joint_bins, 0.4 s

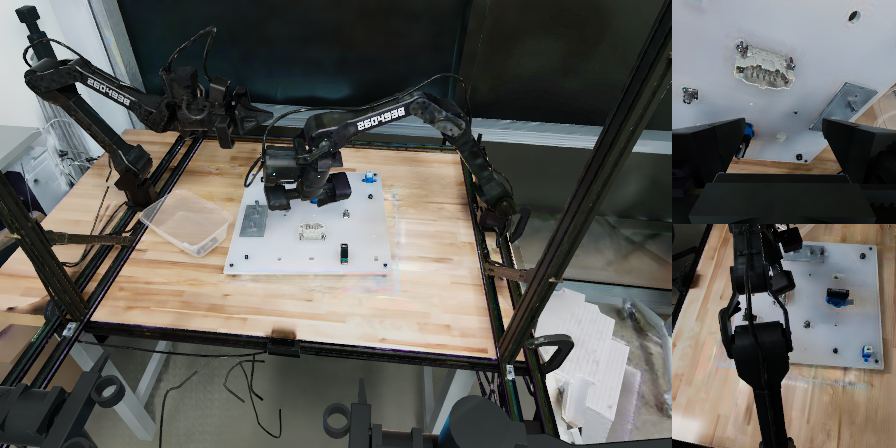R joints 19 127 112 -67 24 82, 461 86 121, 26 -33 -91, 89 44 9, 72. Camera 308 821 760, 8 -73 -68, -99 -11 0

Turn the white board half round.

117 134 139 101 86 154 255
